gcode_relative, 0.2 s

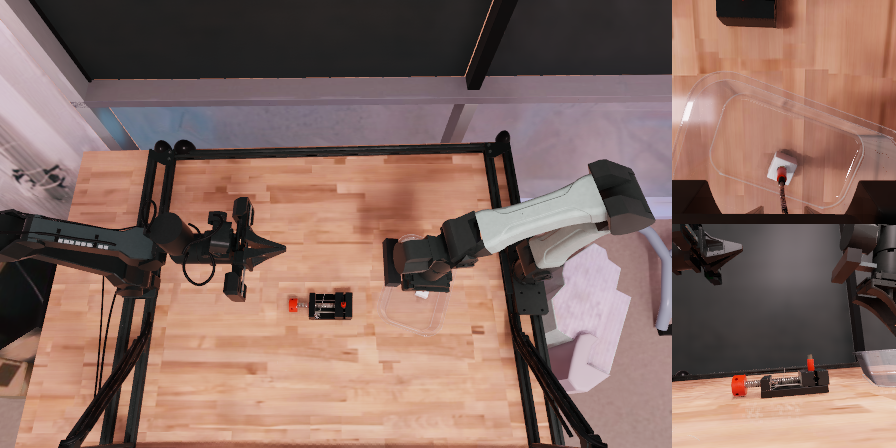R 230 33 90, 20 0 -98, 1 -100 0, 35. Camera 442 316 1080, 0 -39 -92, -100 1 0

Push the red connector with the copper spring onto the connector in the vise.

G91 G1 X-0.4 Y0.3 Z-9.3 A0.1 B0.2 C-0.1 S33.9
